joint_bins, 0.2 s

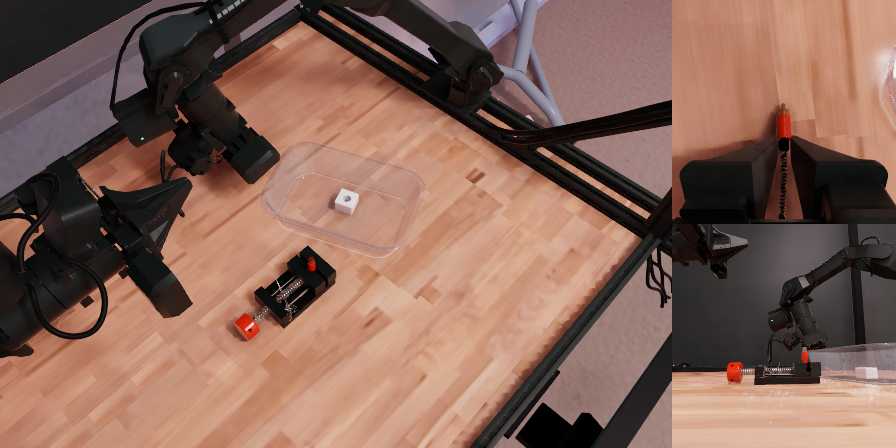R joints -24 137 112 -84 5 -17, 344 -171 23, -32 4 -95, 11 99 0, 10. Camera 684 355 735, -40 -39 -83, -70 72 0

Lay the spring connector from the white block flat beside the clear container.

128 125 124 131 127 127 0
